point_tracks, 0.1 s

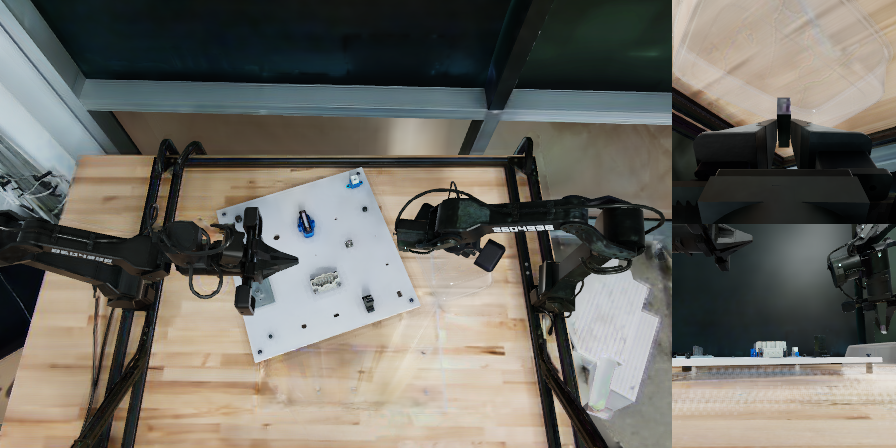R 269 27 1024, 30 0 95, -82 -51 26, 10. Camera 1053, -1 -42 -91
0: (455.4, 238.0, 0.909)
1: (464.7, 239.9, 1.020)
2: (452.6, 232.8, 1.027)

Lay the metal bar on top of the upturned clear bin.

0: (454.4, 240.0, 0.918)
1: (461.8, 240.5, 1.030)
2: (453.8, 235.8, 1.035)
